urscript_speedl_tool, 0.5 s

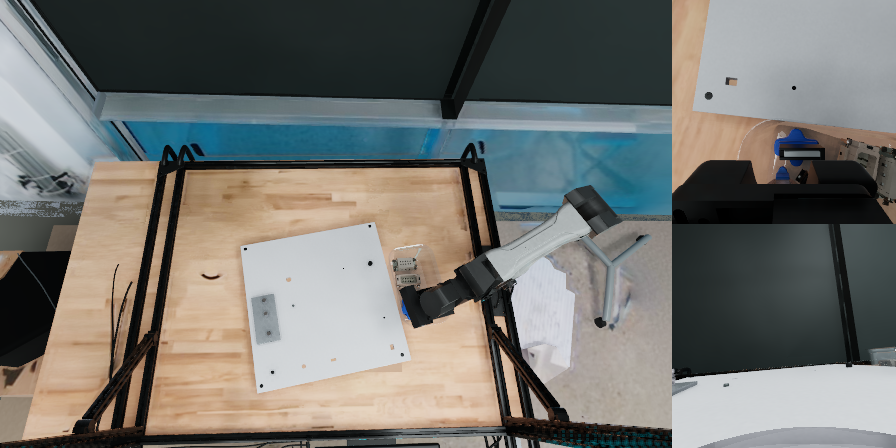R 261 1030 221, -38 92 -10, -30 -3 95, 14. Camera 1063, 2 91 41, 100 -2 0

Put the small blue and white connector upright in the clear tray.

speedl(in_tool([0.001, -0.002, 0.000, 0.01, 0.00, 0.01]), a=5)
rq_move(255)
